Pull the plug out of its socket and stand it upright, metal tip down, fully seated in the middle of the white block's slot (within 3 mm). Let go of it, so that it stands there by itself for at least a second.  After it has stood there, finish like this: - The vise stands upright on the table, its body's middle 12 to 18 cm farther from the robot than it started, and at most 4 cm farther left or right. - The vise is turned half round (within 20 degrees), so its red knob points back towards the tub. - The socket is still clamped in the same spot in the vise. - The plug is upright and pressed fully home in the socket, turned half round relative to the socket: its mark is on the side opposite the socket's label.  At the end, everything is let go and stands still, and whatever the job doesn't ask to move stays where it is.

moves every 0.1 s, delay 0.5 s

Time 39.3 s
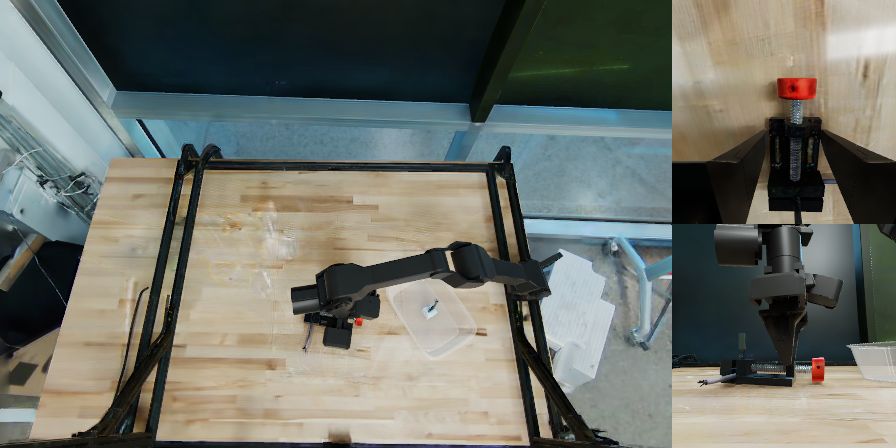C565 R504755305504600503481503402049

R500499499498547500500
R500501499498559499500
R500500500498558499500
R500500500498558499500
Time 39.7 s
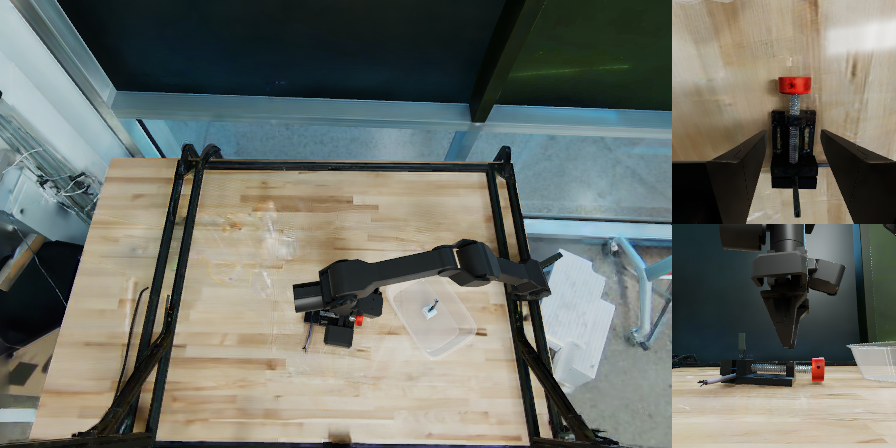C565 R504749305500600503481503402049

R500500500497558499500
R499500500497558500500
R500500500497559499500
R500500500497559499500
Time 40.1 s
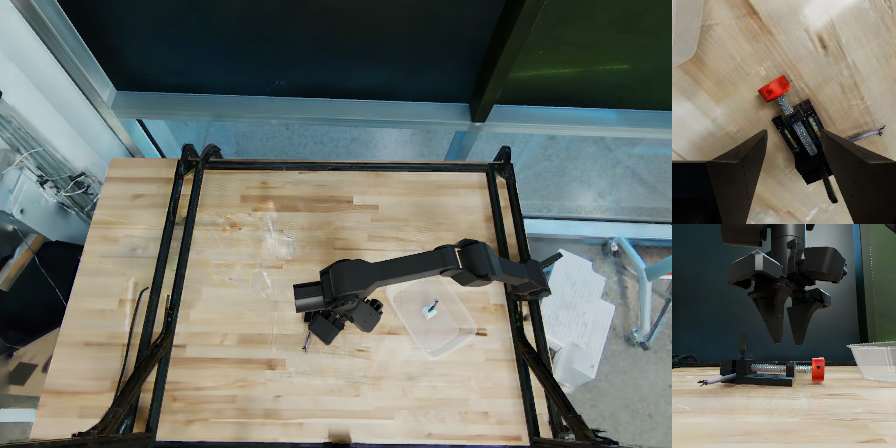C565 R505749305502600502421503439049

R500500500498558499500
R500501499499534499500
R499500500500511500500
hold
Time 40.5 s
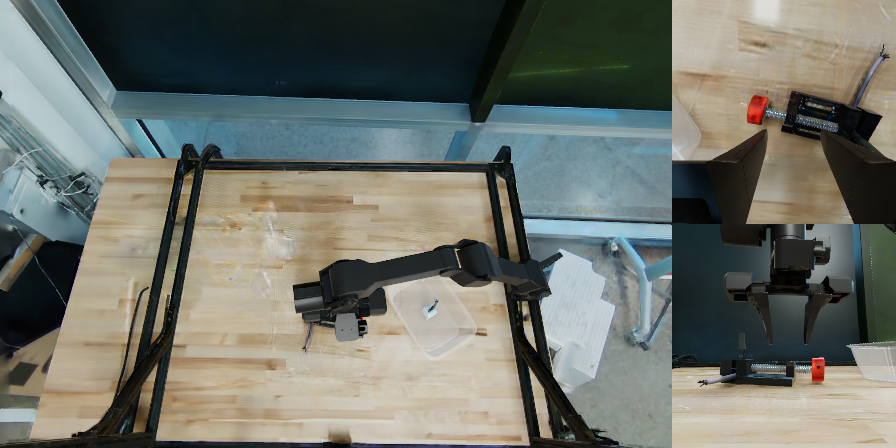C565 R506749304503600500400503506049

hold
hold
hold
R501498499
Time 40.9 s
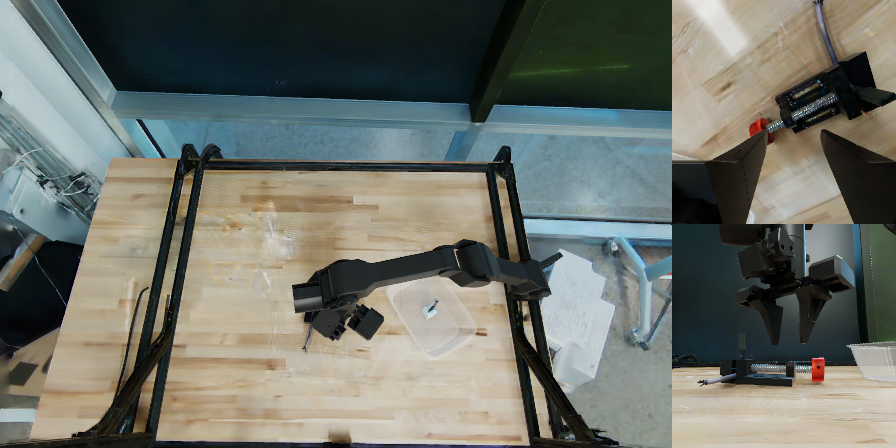C565 R506749303503600498422503562049

R504494500499501501500
R509488501498503502500
R513481503498505503500
R518478502497505504500
R523475503496506504500
R528473504495507505500
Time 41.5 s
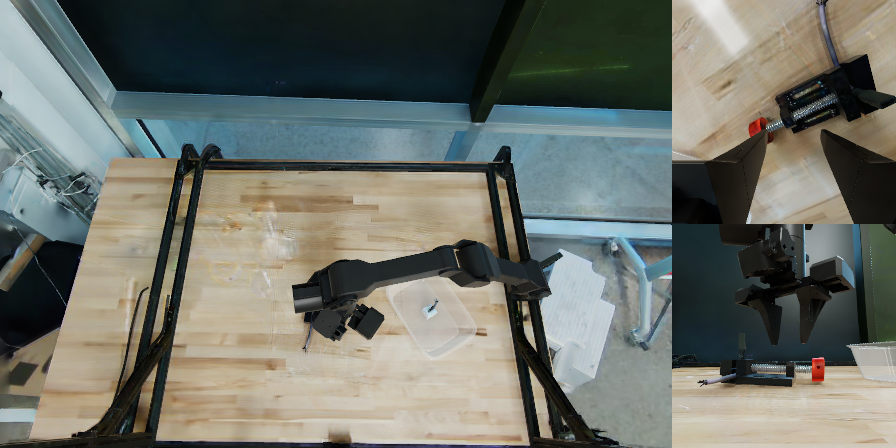C565 R506748303502600498422503562049

R533474504495507506500
R538477505495508506500
R541480505495508505500
R543484505494508505500
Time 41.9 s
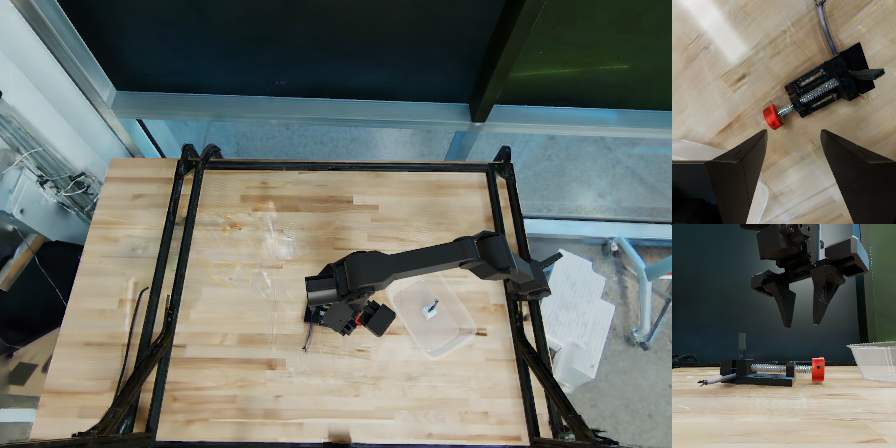C565 R513739304497600495426501567049

R544489505494508506500
R544495504494508506500
R543500504494507505500
R540504503494506505500
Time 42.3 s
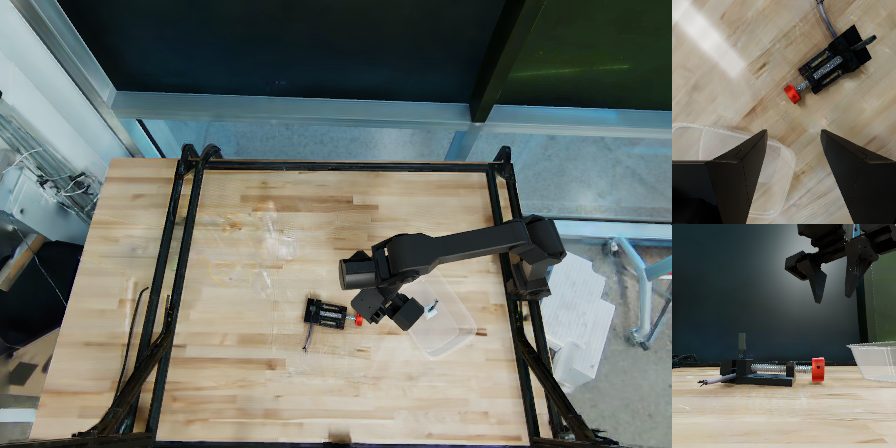C565 R527729305488599489434500575049

R537507503495506505500
R532509502495506504500
R527510501496505504500
R522509501496504503500
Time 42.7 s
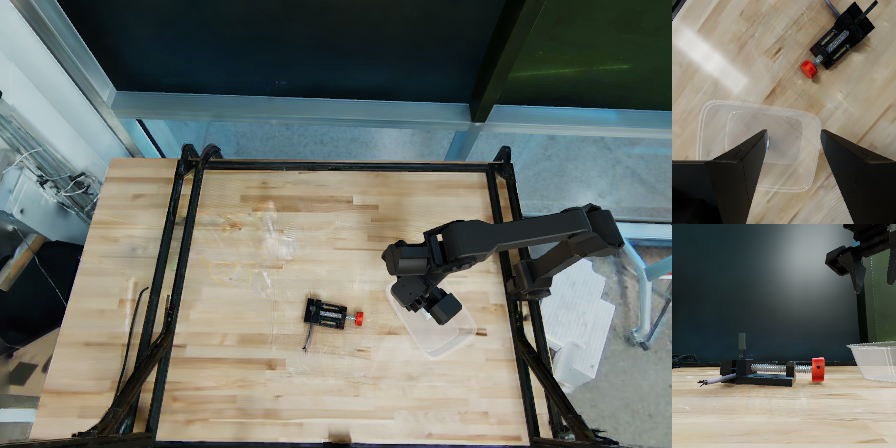C565 R545726307478596483443501582049

R516508501497503502500
R508505501
R503502499
hold
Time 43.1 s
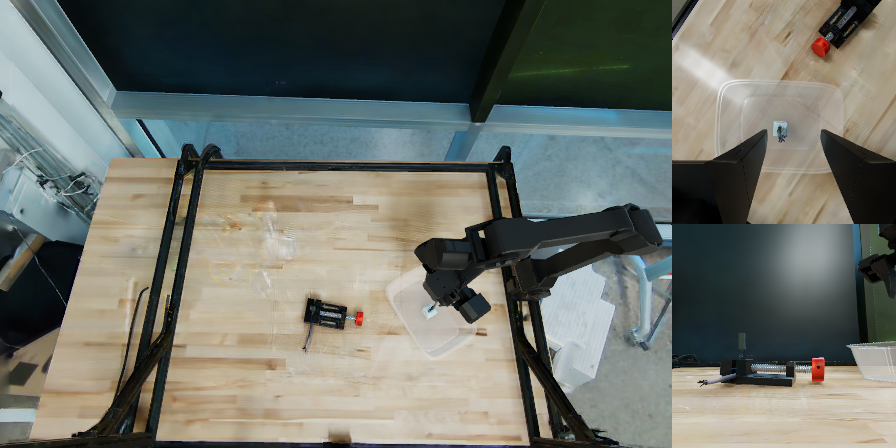C565 R558729307471593479449503586049

hold
hold
hold
hold
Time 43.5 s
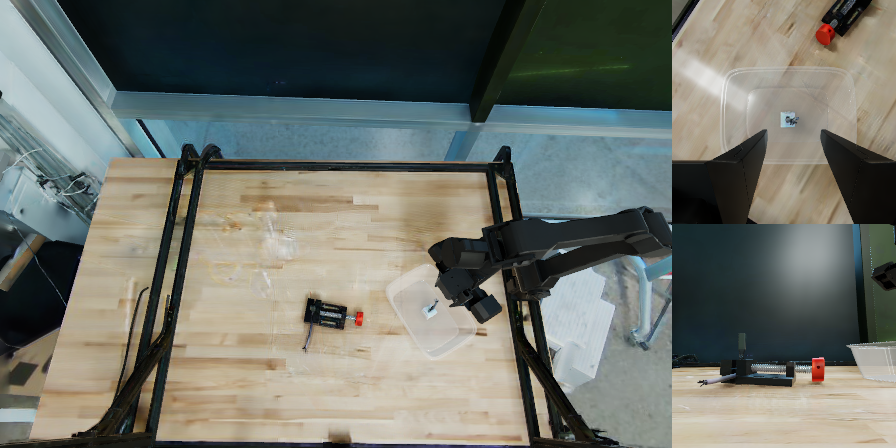C565 R562731307468592478451504587049

R498506500
R494520499
R491536497
R492545495
R496543496
R499530498
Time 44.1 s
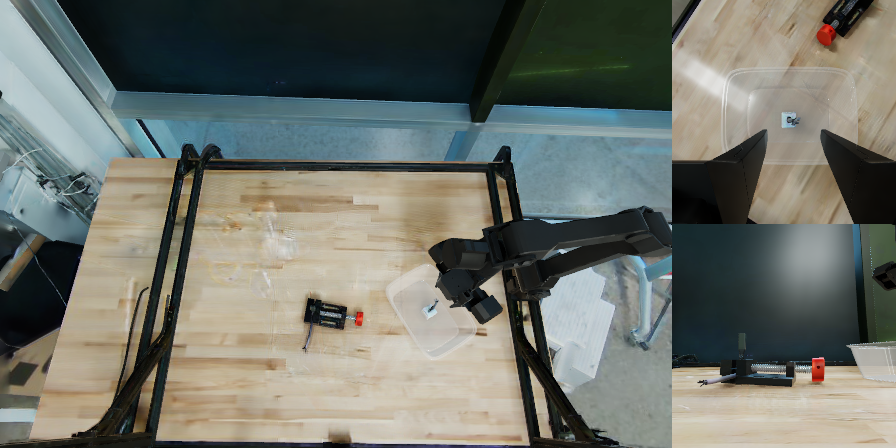C565 R562731307468592478451504587049

R500513499
R500502500
hold
hold
